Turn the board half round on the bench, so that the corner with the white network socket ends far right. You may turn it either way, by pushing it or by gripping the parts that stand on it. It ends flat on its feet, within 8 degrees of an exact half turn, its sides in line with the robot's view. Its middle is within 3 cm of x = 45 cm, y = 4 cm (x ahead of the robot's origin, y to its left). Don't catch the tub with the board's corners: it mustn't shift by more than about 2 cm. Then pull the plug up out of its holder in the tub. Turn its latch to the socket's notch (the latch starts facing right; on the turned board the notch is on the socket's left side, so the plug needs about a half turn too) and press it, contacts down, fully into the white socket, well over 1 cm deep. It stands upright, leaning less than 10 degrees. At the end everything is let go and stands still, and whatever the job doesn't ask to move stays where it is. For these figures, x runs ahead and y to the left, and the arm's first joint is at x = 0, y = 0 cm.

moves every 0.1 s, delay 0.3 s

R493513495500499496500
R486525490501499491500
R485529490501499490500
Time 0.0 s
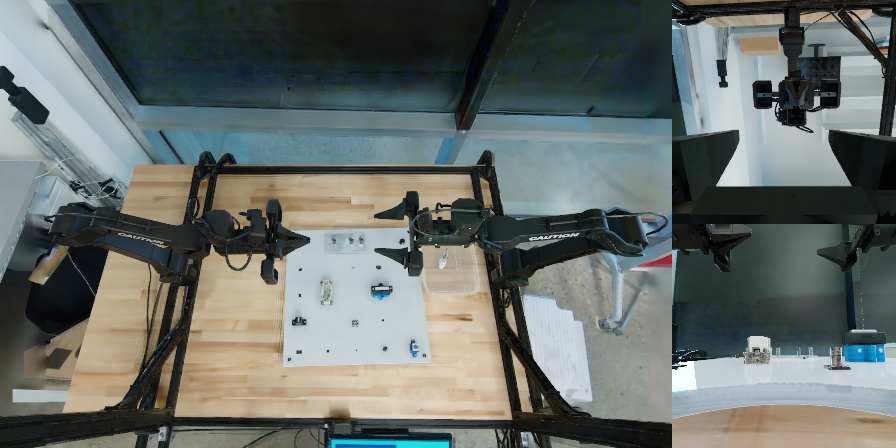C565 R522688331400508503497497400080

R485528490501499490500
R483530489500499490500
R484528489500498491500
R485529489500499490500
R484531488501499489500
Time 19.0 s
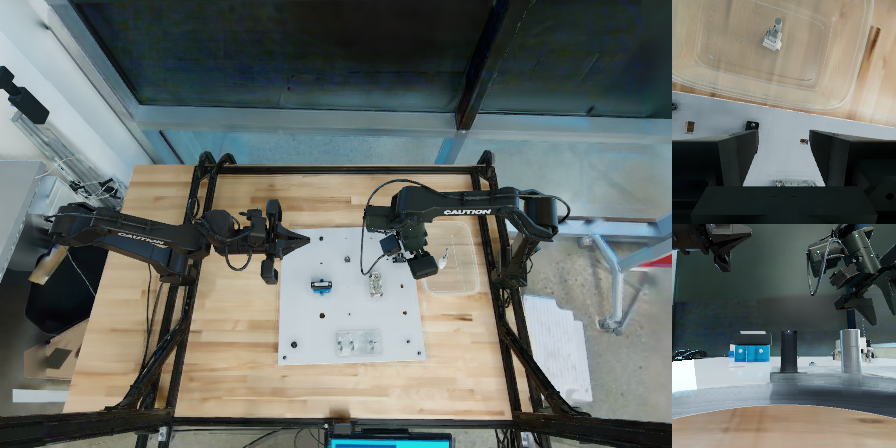C565 R554732333521597486521481404045

R513501507506510495500
R508501504503505497500
R506501503502504497495
R506501503503505497495
R507501503503505497500
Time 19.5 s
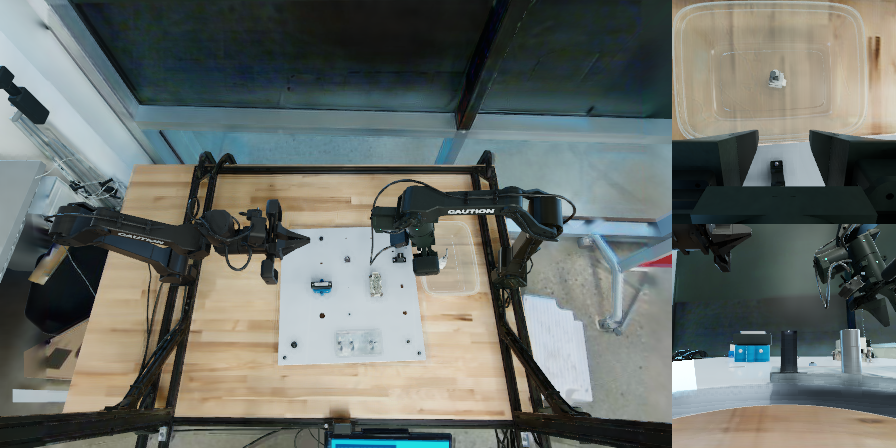C565 R562732337531595493498493400045

R506500503503504498500
R506500503502504498500
R506500503502504497500
R506501503502504497500
R503500501502502499500
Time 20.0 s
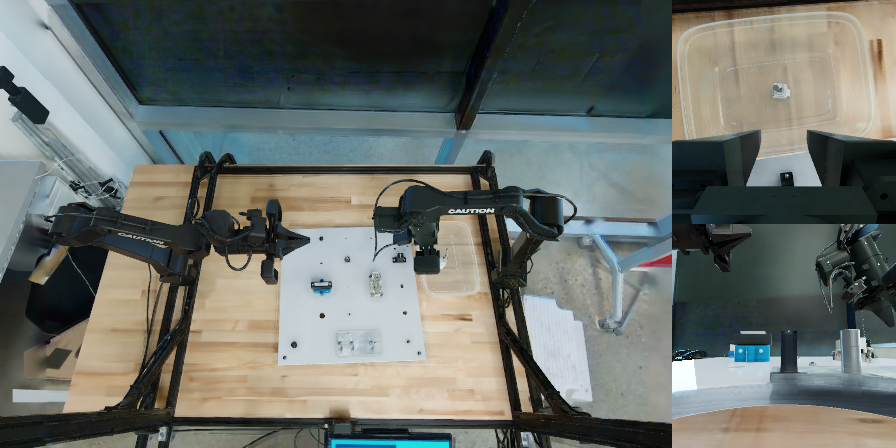C565 R565733338535594494491497400041

hold
hold
hold
hold
R508508499499500495495
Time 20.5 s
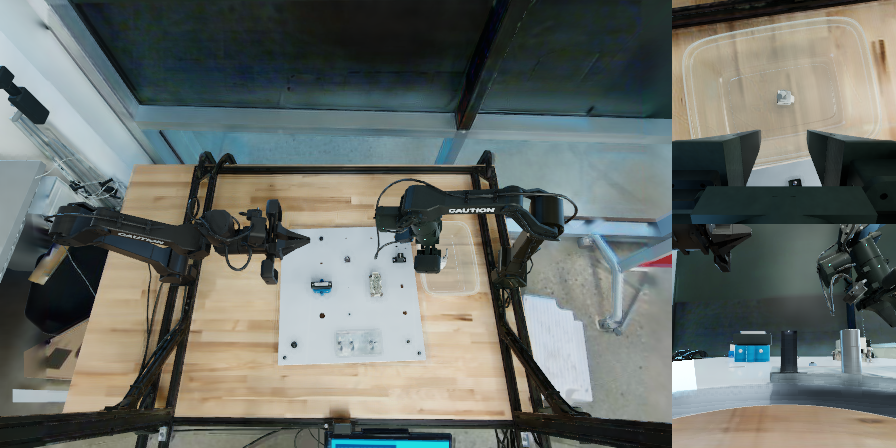C565 R567733339537593495486500401041

R516516498498501491495
R521520498498501489492
R520519497498500489494
R516517498498500491493
R513515498498501494500
R509513499499500497495
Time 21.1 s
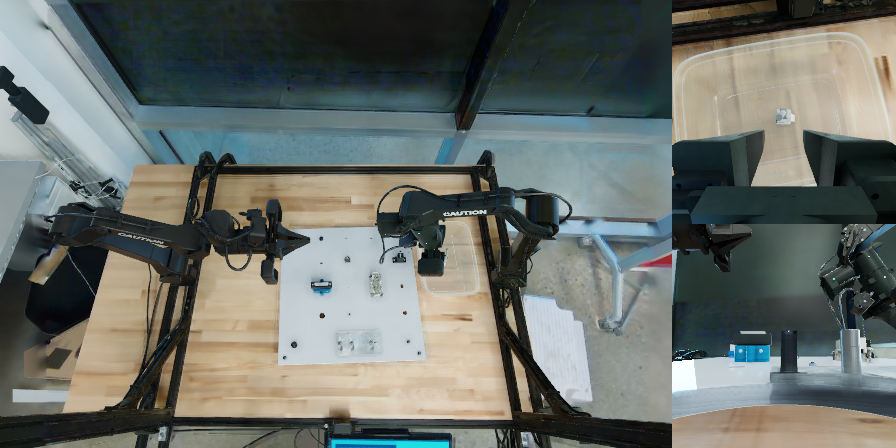C565 R573738338547588493486500401033

R508513499500500498500
R504508499500500499474
R501502499500500499475
R500499500500500500487
R500500500500500500493
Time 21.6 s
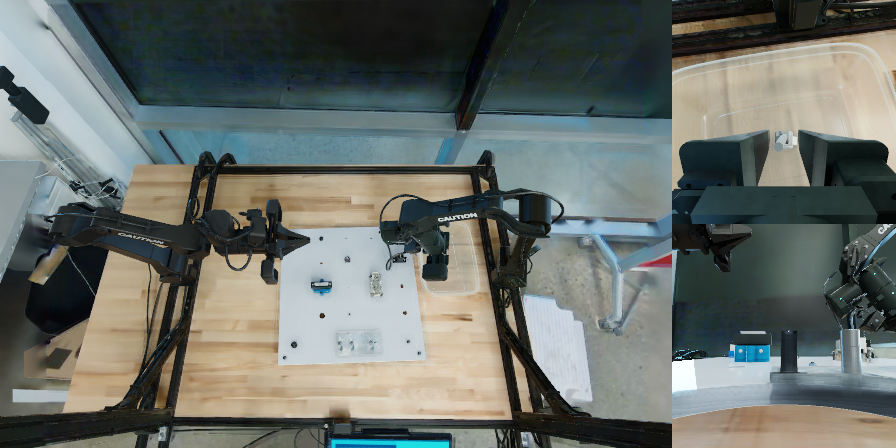C565 R578745338554584491485499401019

R500500500500500500493
R500500500500500500493
R500497500
R500495500
R500492500
R500490500
R499484500500500502493
R499480500501500504493
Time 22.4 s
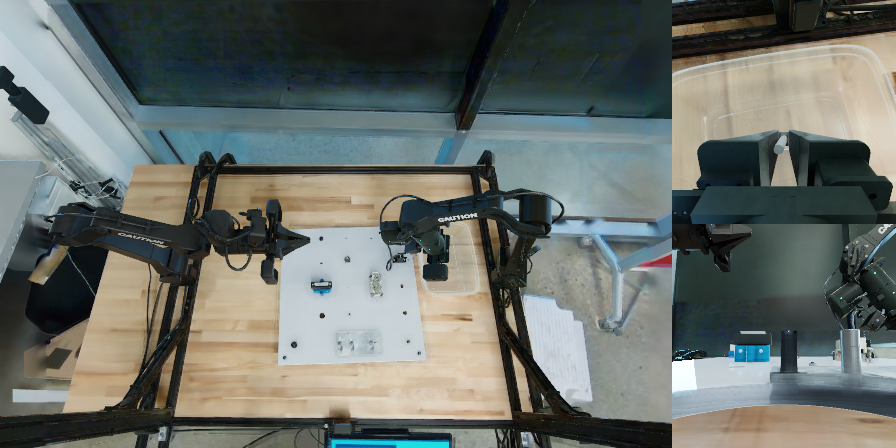C565 R578744338554584491485499401008

R498478500502500510493
R497478500502500514493
R498487499501500510493
R499496499500500503493
hold
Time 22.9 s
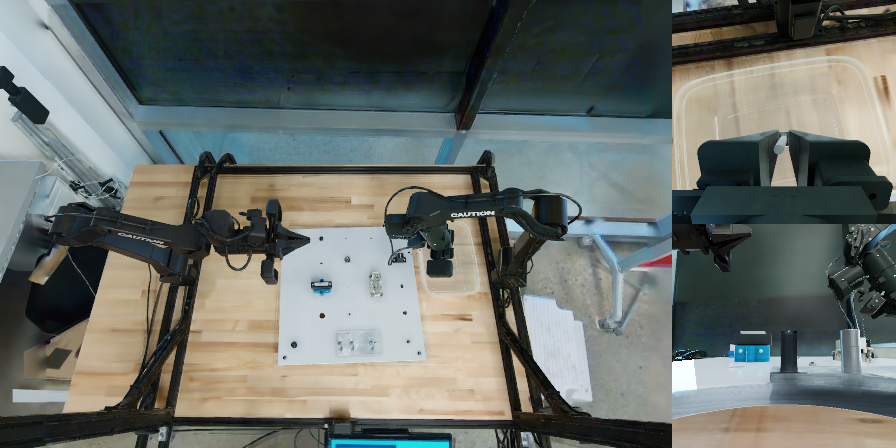C565 R578735338546589493485500401008

hold
hold
hold
R497498500501508503493
R495497499501516505493
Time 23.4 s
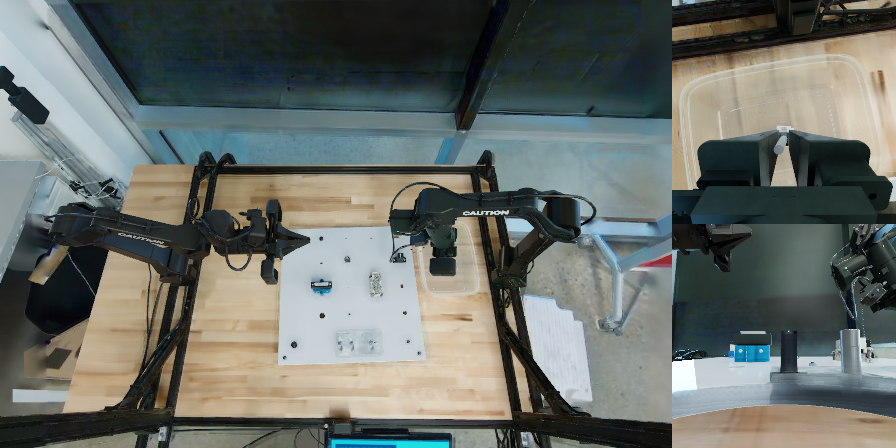C565 R577733338541591494486500401008

R492496498502520506493
R490495498502520506493
R488495498502520506493
R487495499502520506493
R485495499502519505493
R483494499503520505493
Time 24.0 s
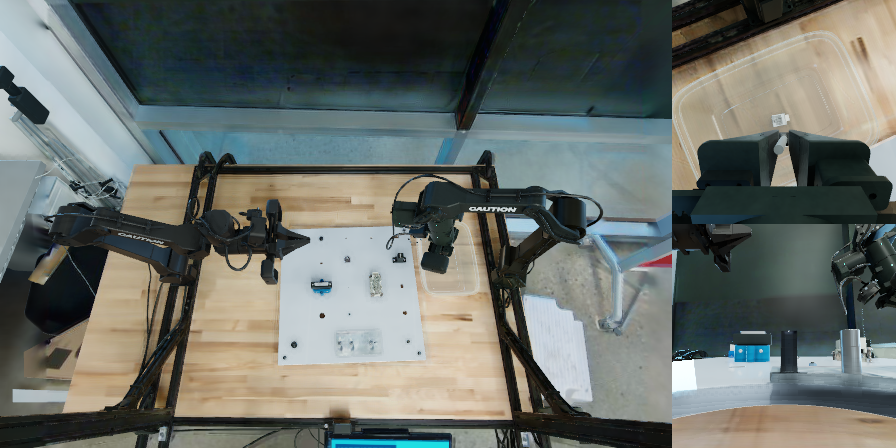C565 R574732337530594487459500409008

R480494500501520502493
R479494500499520500493
R476494501497520498493
R474494501497520497493
R472494502496520498493
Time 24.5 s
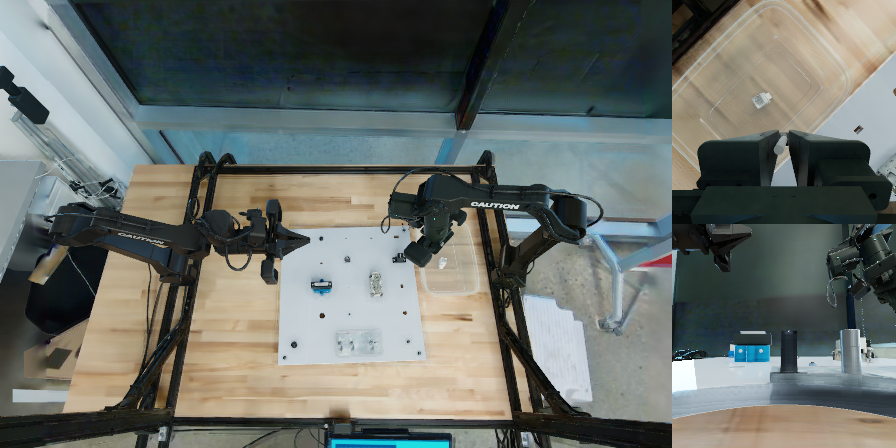C565 R566729336518597482430500428008

R471494502496520498493
R469494503495520498493
R467494504495520498493
R466494504495520499493
R465495504495520499493
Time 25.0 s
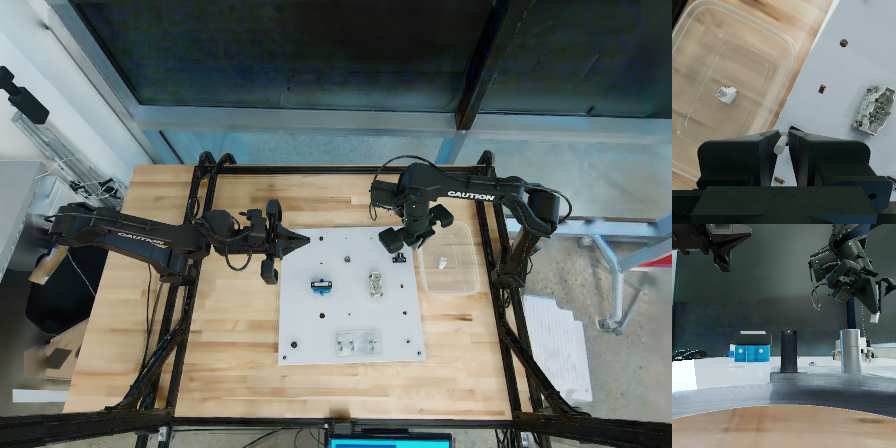C565 R552726337513595471410499456008

R464496504495520499493
R462496505495520500493
R477498503497512500493
R478498503497512500493
R470498505496515500493
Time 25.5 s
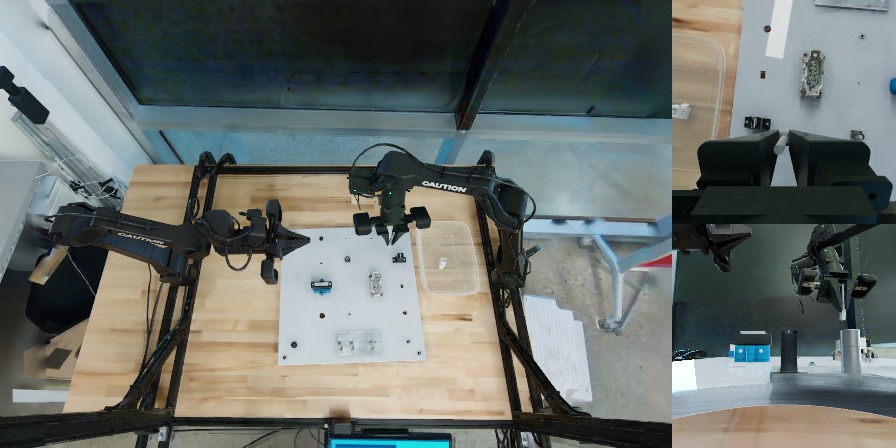C565 R532724339502591459400499493008

R476498504497512501493
R477499504497512501493
R470499505496516501493
R477499504497512500493
R477500504497512501493
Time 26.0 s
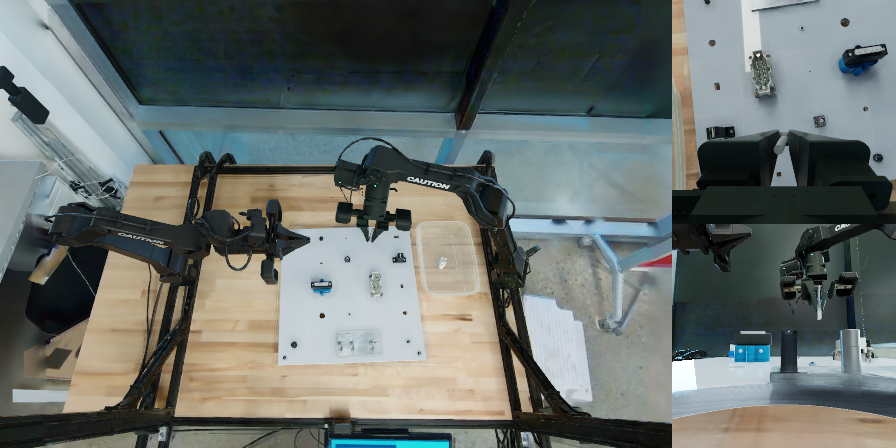C565 R522724340494589456401499512008

R470500505496515502493
R463499506495520502493
R464499507495520502493
R466500507495520503493
R467501507494520504493
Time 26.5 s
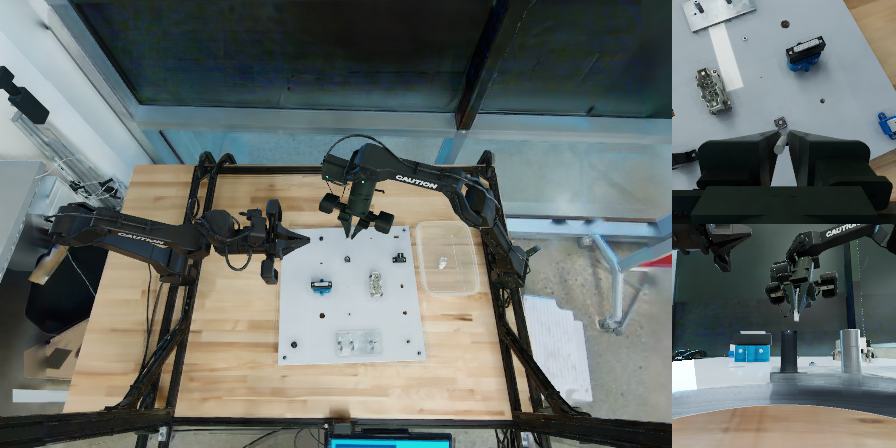C565 R508724342480586454408499538008

R469502506495519503493
R470503506496520502493
R472503506496520502493
R472503506496520502493
R475504506496520502493
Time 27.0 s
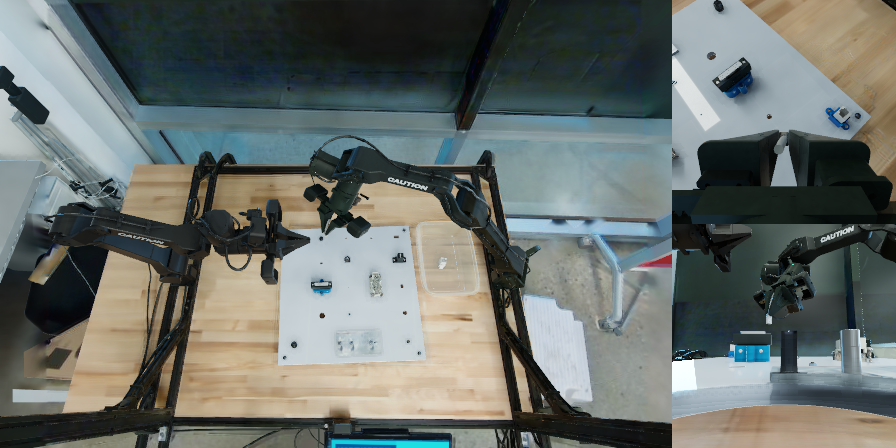C565 R491725346460581458426499568008

R477504507495520501493
R479504506495520501493
R482503505496518501493
R488503503497512501493
R491502504497511500493
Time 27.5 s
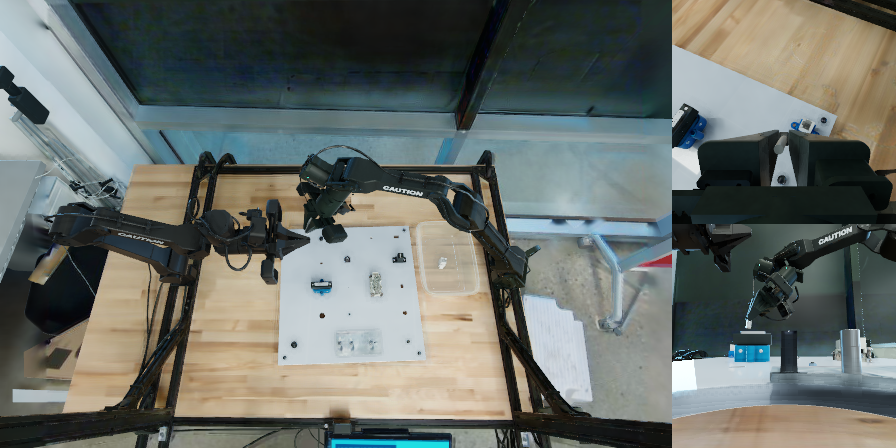C565 R478727348445578470454502589008

R492502503497511500493
R492503503497511500493
R494503502498508500493
R495502502498508500493
R495502503498509500493
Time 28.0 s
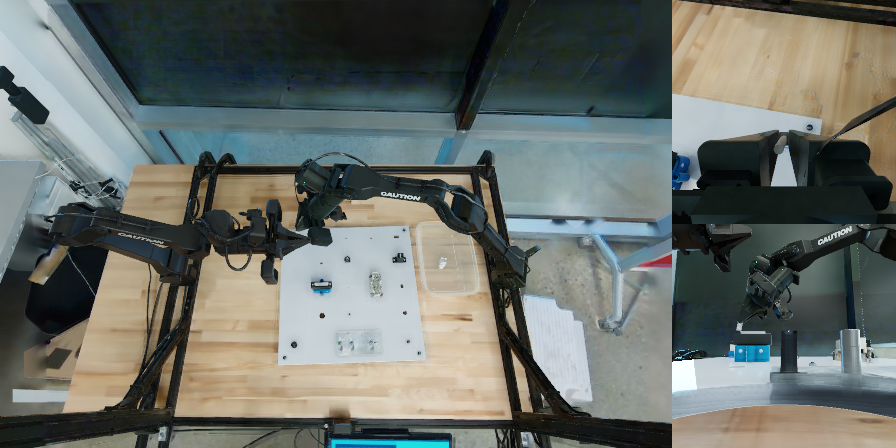C565 R472728350438576479476507597008

R495503503497510500493
R494503502497510500493
R496502501498506500493
hold
hold
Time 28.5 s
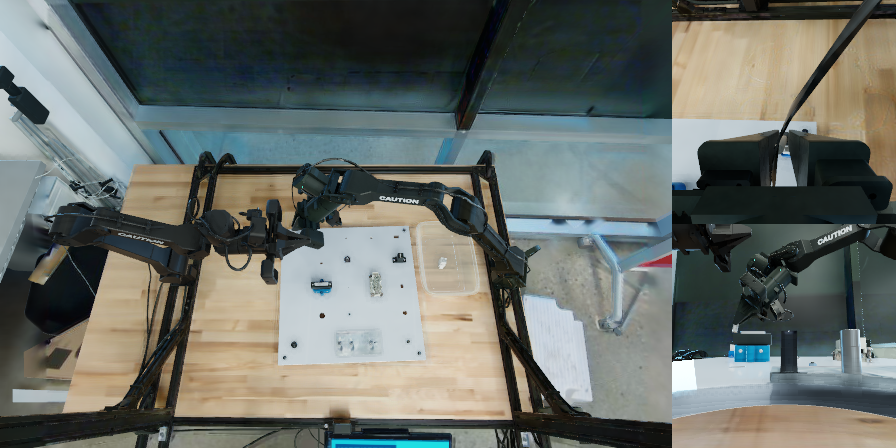C565 R469729351435575486491510599008

hold
hold
R500509500
R501516500500500499493
R501514500
R500509500
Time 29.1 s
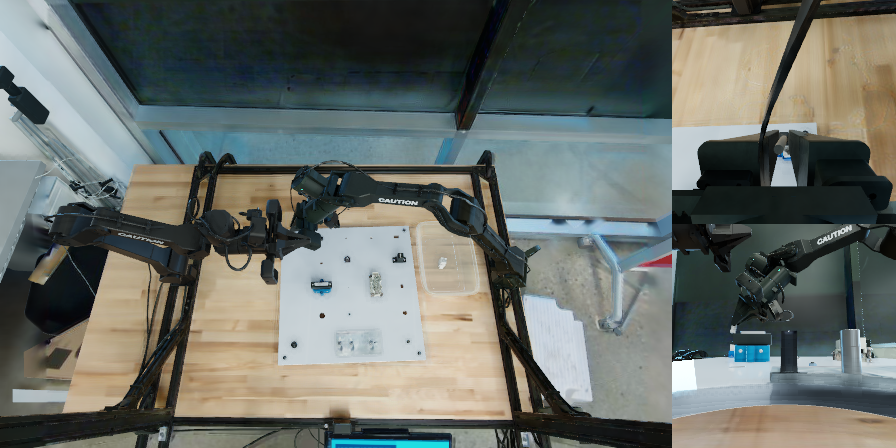C565 R468730351435575488495511599008

R500507500
R500508500
R500507501
R500504501
R501504500
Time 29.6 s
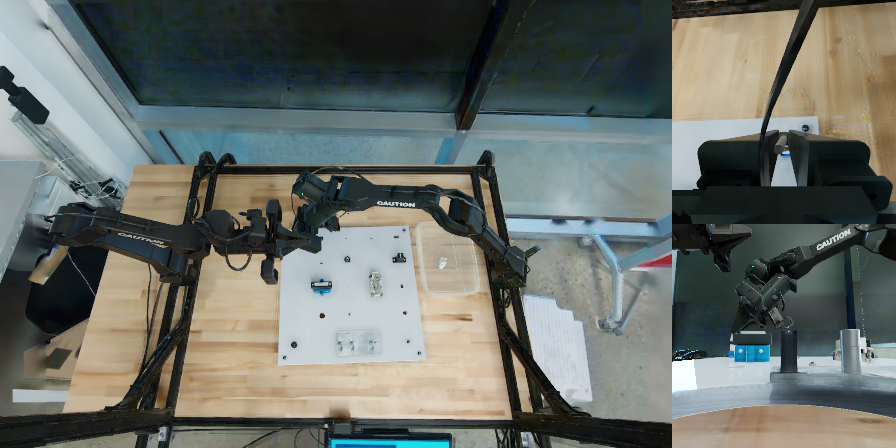C565 R469735351436575488495512599008

R502503501
R503502502
R503502503
R503502503
R502503503
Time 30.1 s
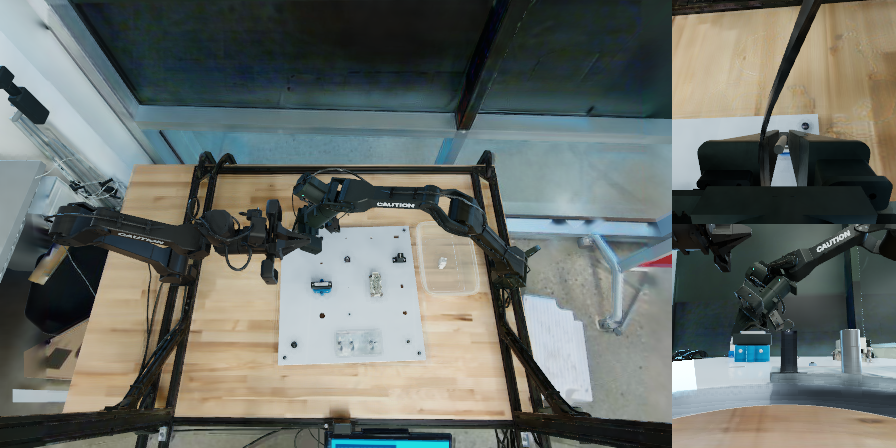C565 R469737351435575488495511599008

R502503503
R501502504
R501503505
R501504502502501498493
R501504500504501497493
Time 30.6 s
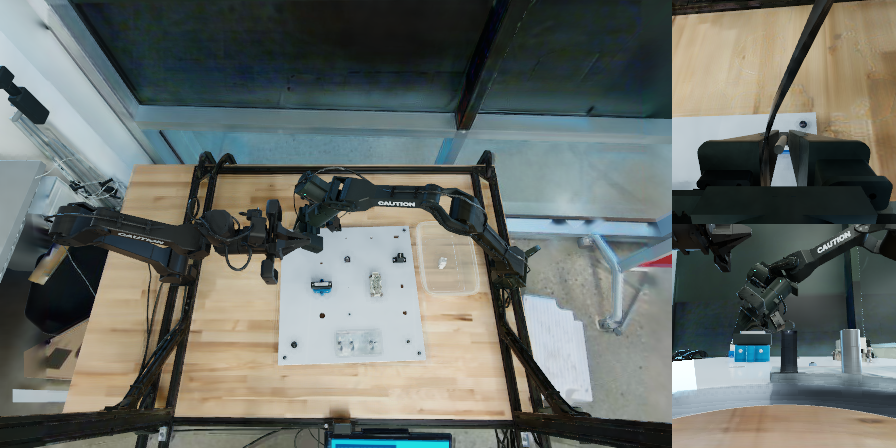C565 R469737352435575487494512599008

R500505499505501495493
R499505499505500494493
R500504499503500496493
hold
R501502501
